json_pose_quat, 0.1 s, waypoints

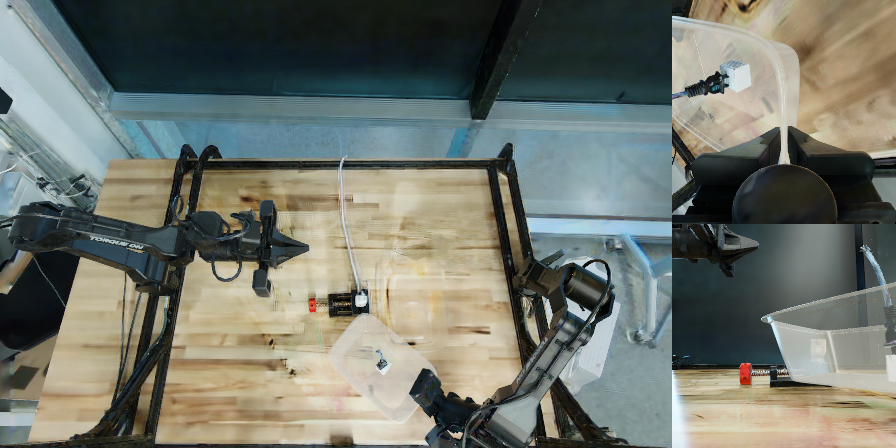R 299 272 84, 54 -24 -81, -62 53 -58, 5. Camera 469 304 1018, 1 -43 -90, -100 -1 -1
{"arm": {"position": [0.299, 0.272, 0.084], "rotation": [0.197, -0.422, 0.852, -0.241], "gripper": 0.005}}

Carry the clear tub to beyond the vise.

{"arm": {"position": [0.338, 0.269, 0.084], "rotation": [0.202, -0.430, 0.846, -0.241], "gripper": 0.000}}
